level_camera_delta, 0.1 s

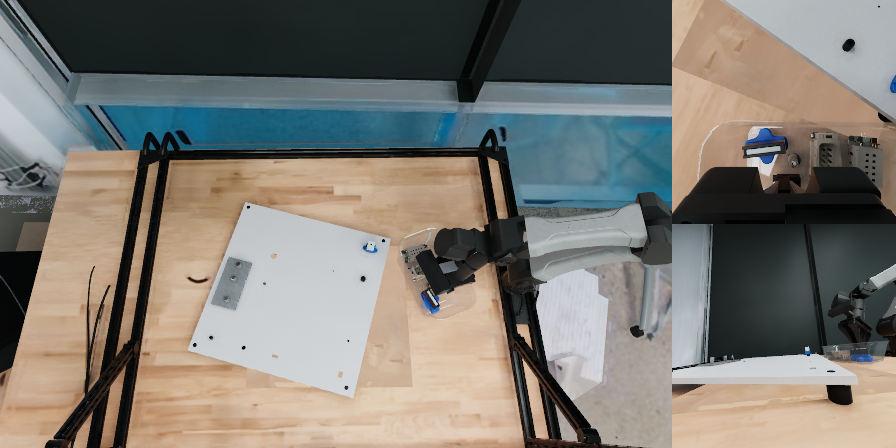R 271 1018 296, -40 90 -18, -38 2 93, 11. Camera 1057, 1 92 40, 100 -1 0

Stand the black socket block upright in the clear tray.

R499500503502502501489
